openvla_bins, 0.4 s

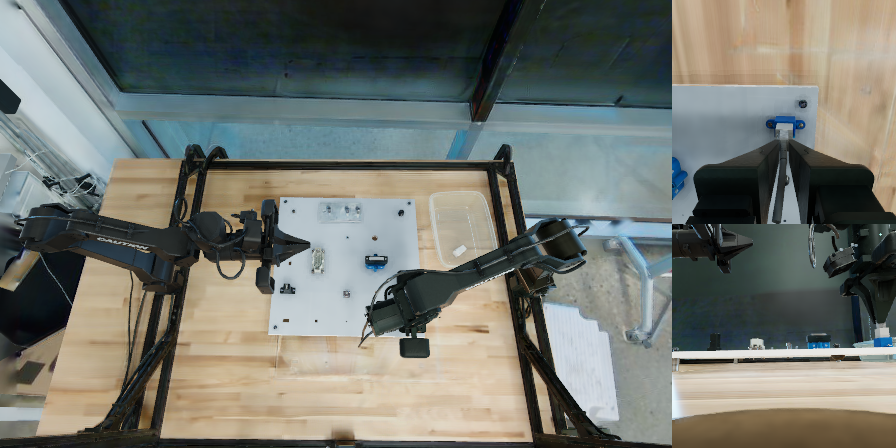R 172 221 944, 5 38 93, -1 93 -38, 8. Camera 1031, 0 -43 -91

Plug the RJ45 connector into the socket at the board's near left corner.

129 127 132 115 121 131 0
